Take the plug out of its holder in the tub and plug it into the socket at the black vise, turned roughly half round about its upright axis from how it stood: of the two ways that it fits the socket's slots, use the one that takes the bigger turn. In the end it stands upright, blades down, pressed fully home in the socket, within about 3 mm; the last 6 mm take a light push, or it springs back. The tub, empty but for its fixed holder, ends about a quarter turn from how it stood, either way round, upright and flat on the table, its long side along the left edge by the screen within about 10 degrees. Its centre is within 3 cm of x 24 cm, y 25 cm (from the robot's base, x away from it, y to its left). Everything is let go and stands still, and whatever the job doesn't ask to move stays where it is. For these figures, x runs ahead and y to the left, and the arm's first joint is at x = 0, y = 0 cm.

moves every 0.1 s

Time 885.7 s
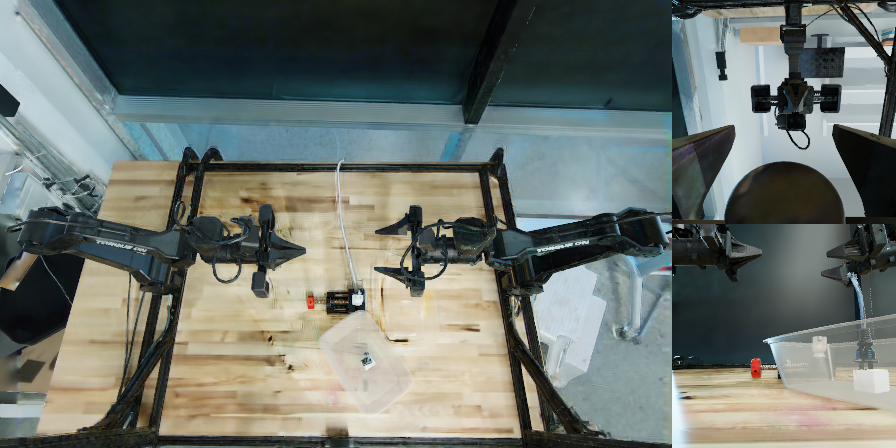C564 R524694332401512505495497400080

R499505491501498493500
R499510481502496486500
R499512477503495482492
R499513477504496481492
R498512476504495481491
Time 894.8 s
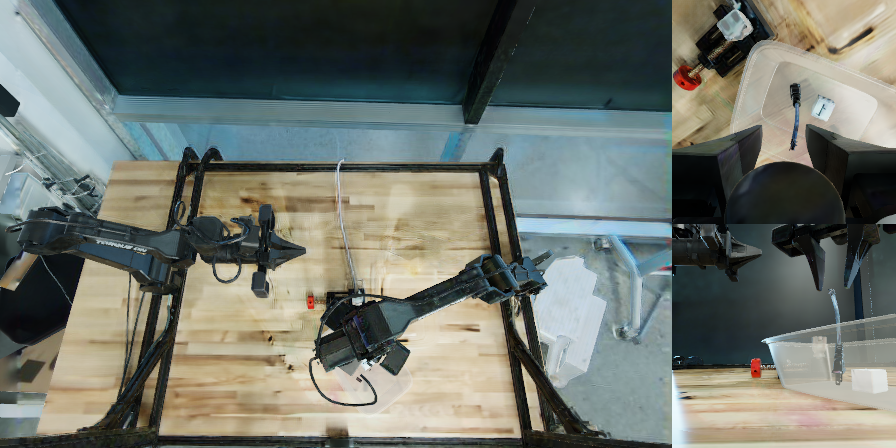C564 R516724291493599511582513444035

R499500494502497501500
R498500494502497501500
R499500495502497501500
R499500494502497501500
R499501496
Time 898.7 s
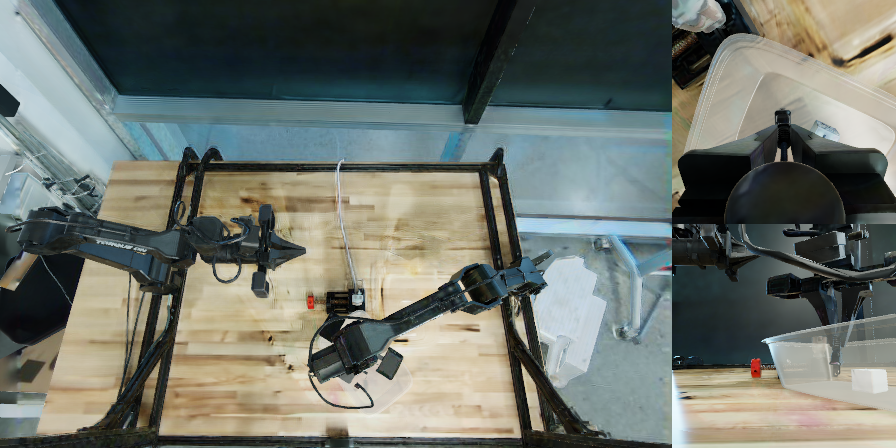C564 R516743291502599516586506450010

R500468503492485499491
R499460507490482500491
R500455510488482501491
R499466521493484501491
R499479530498486500491
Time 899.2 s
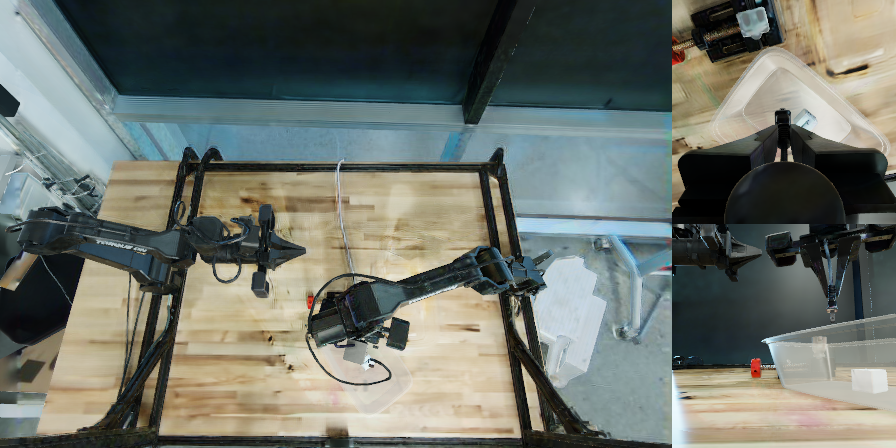C564 R516725297501600501597499476010

R498490529501490500491
R499494526500495500491
R499498524
R499499522
R499499518
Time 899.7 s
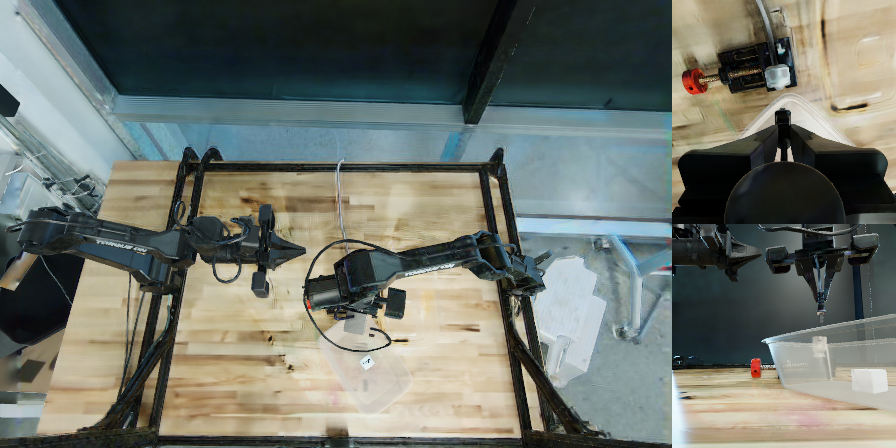C564 R515723310501600501598499482010

R500500513
R500501510
R500500509
R500500507
R500500507
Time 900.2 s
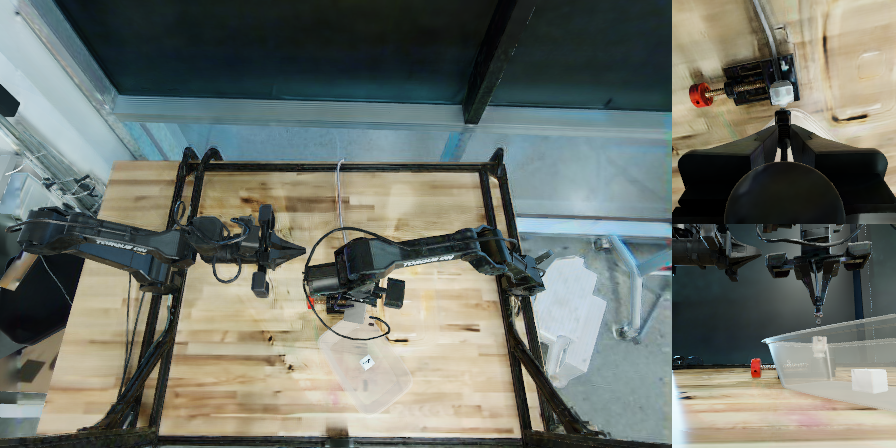C564 R515723315501600501598499482010

R500500506
R500500505
R500500506
R500499505
R500499502
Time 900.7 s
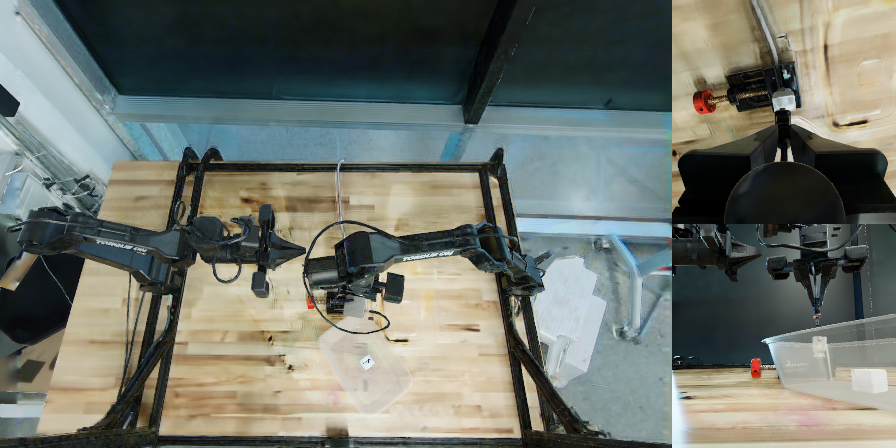C564 R515722317501600501598499482010

hold
hold
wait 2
R500501499500478500491
R500501500501457500491
R500500501501446500491
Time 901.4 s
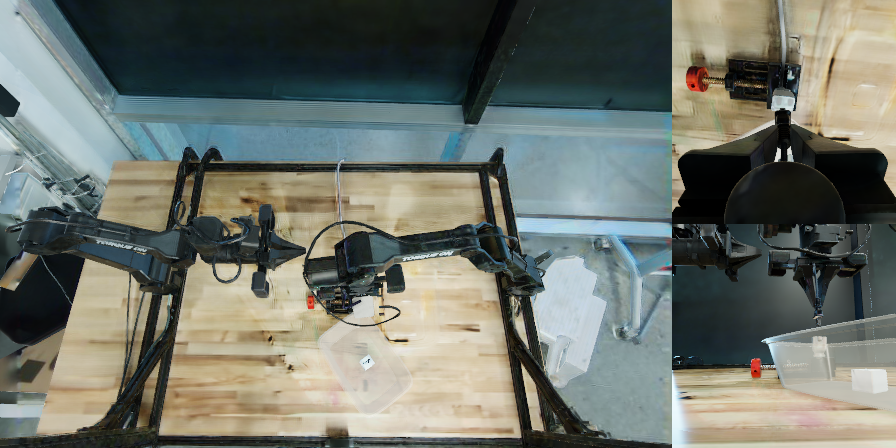C564 R515723317502600500598498519010

R500499500501446501491
R500499500501446501491
R500499500501446501491
R500499500501446500491
R500500500501446500491
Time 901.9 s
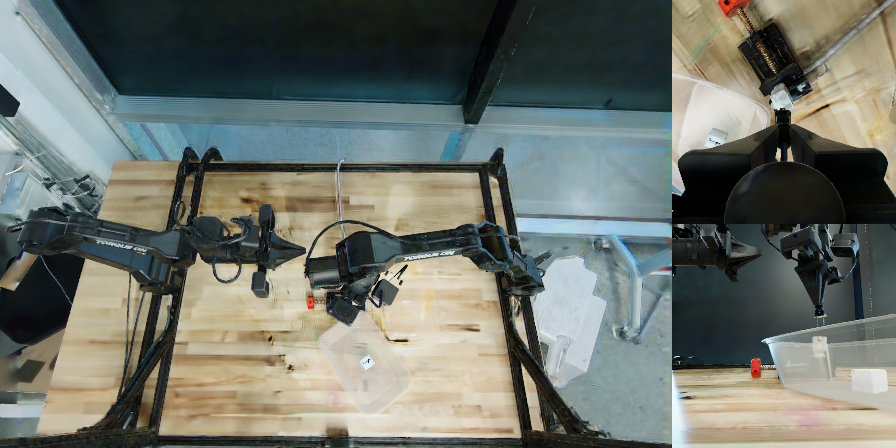C564 R515722317502600500542499591010

R499504500502465501491
R499506500502484502491
R499507500502495502491
R500503500501497501491
R500503500501497501491
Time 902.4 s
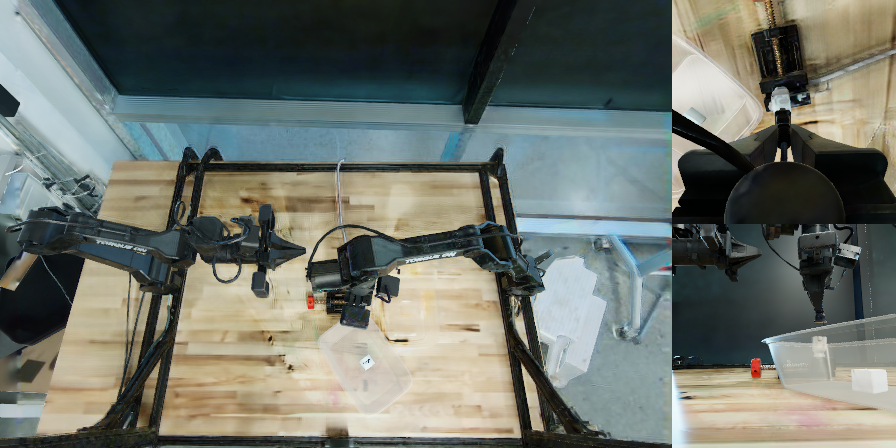C564 R516725317500600502517498598010

R500504500501496502491
R500506501502494502491
R500506501502495501491
R500503501501497501491
R499500500
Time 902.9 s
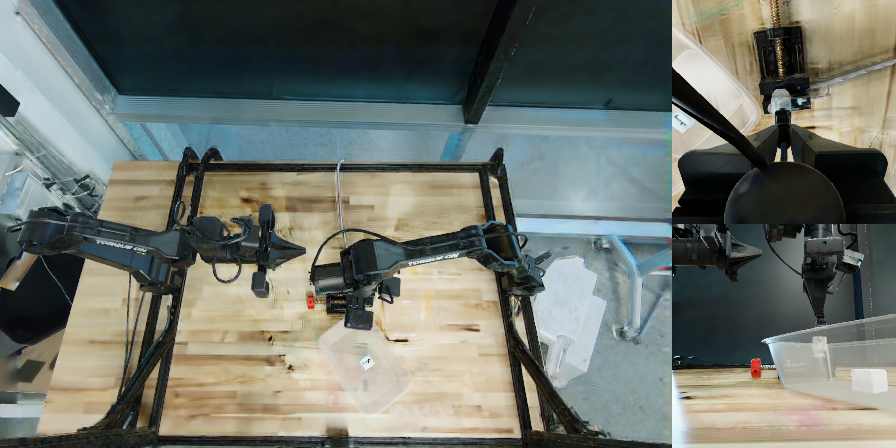C564 R516727317498600504511497599010

hold
hold
hold
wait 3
R499501500500496500491
R497501501500492500491
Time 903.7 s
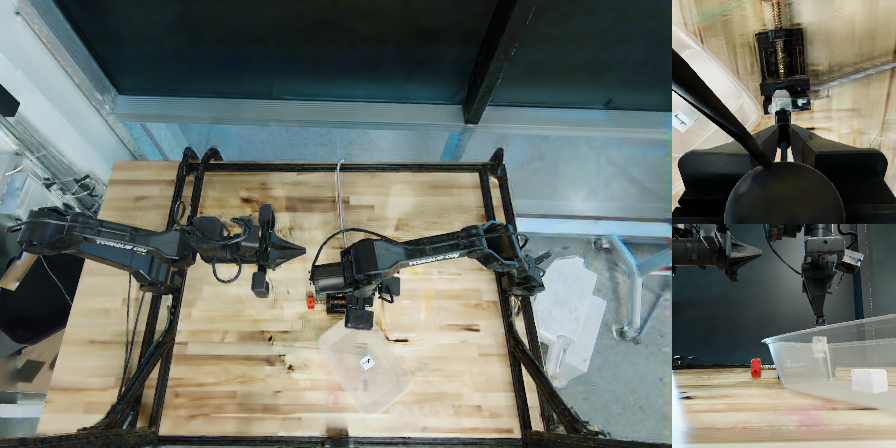C564 R515727317498600503507497600010

R498503501500494499491
R499504500
R500505499
R500506500
R500505500
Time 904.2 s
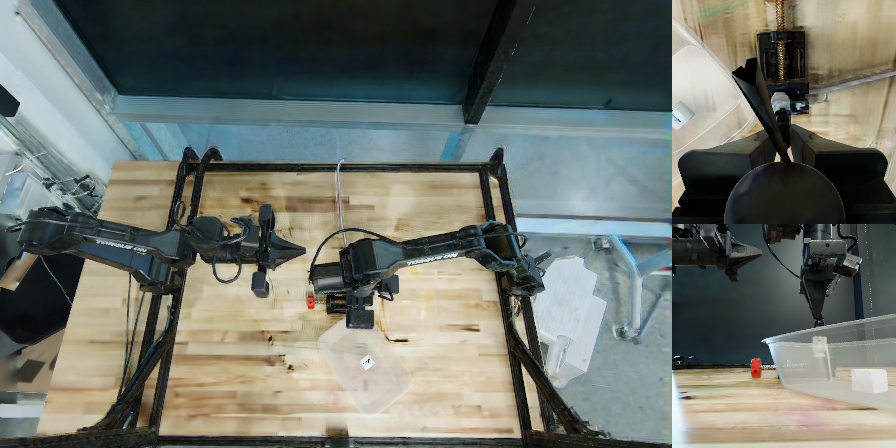C564 R515728317497600504503497600010

R500504500
R501504500
R501504500
R500504500
R501504500
R501504500
R500503501
R500504500
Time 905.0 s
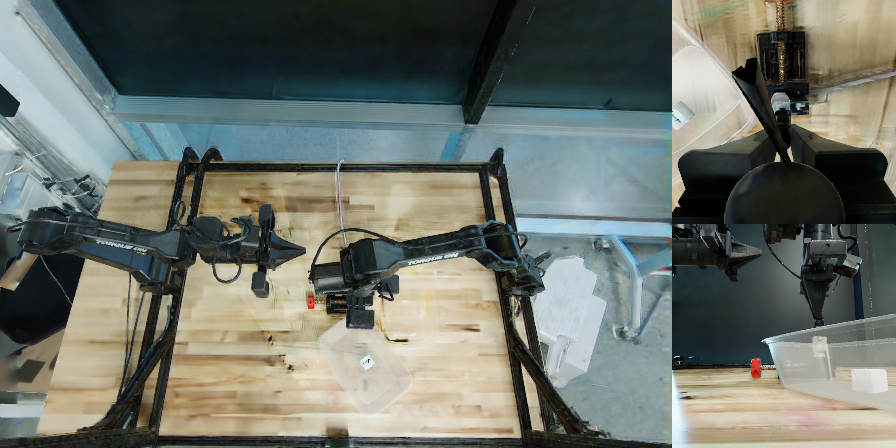C564 R515728317497600504503497600010

R500503500
R501503500
R500503500
R500504500
R501500500
R500495500
R500497501
R500498502
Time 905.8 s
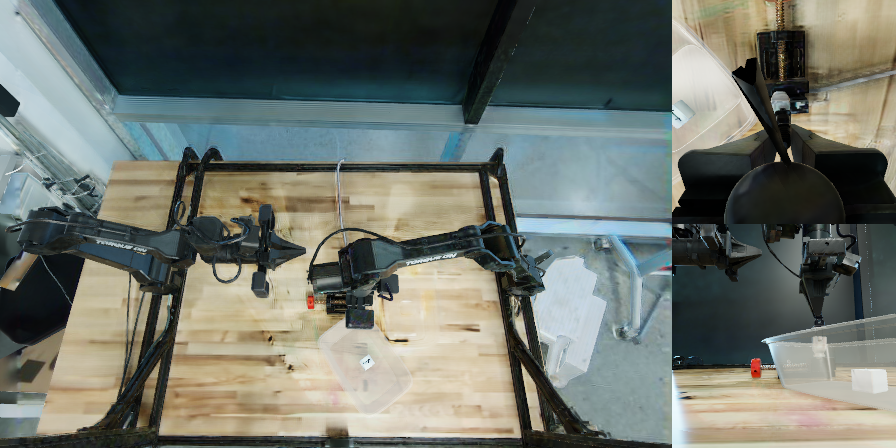C564 R515727318498600504503496600010

R500502501
R500505501
R500505500
R501506500
R501504500
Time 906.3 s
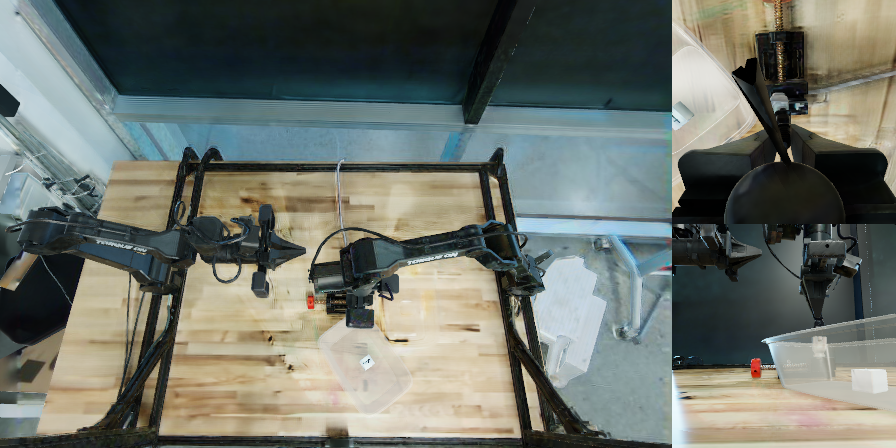C564 R515728318497600503503497600010

R500504500
R500503501
R500504500
R500504500
R500503500
R501503501
R501503500
R500504500
R500504500
R501504500
R501504500
R501504500
R500503500
R500499500
R501495501
R500496498
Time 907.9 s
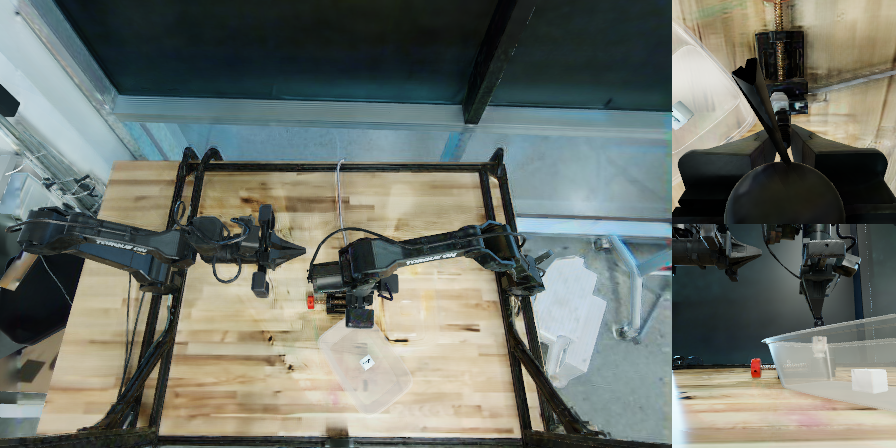C564 R515728318498600504503496600010

R500498495
R499500496
R500501499
R500502501
R500504500
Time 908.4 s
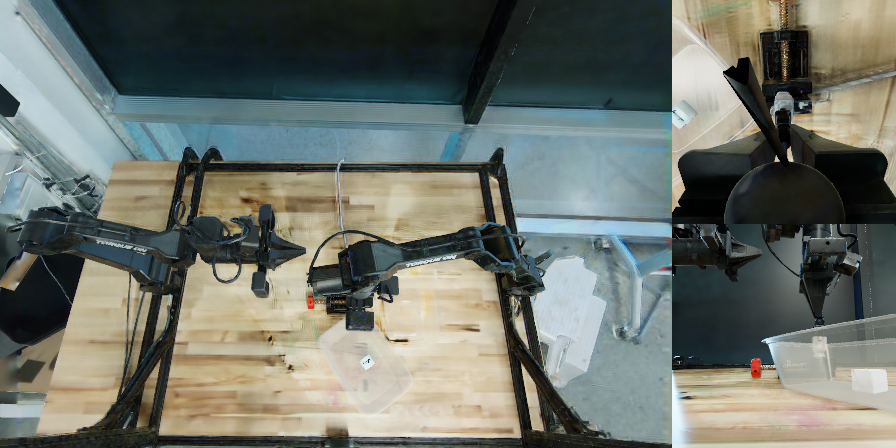C564 R515728316498600504503496600010

R500503500
R501504500
R500504500
R500504500
hold
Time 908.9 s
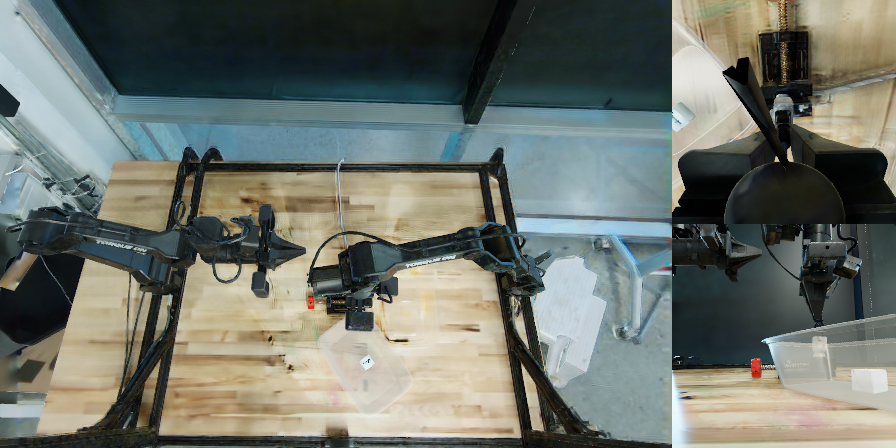C564 R515729317498600504503496600010

hold
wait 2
R500503500
R501505500
R501506500
R500505500
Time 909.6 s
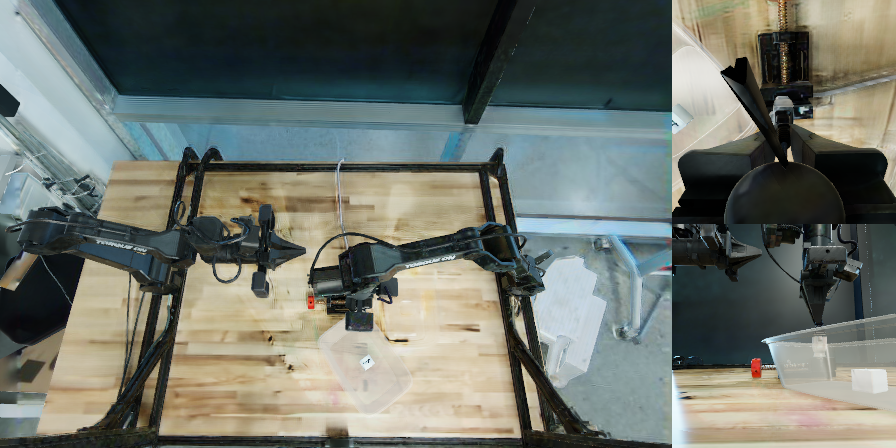C564 R515731317498600504503496600010

R501506500
R501507499
R500503500
R501503499
hold
R500503499
R500502500
R501502499
R500503500
R501503500
R500502500
R501502500
R500502500
R501503500
R501502499
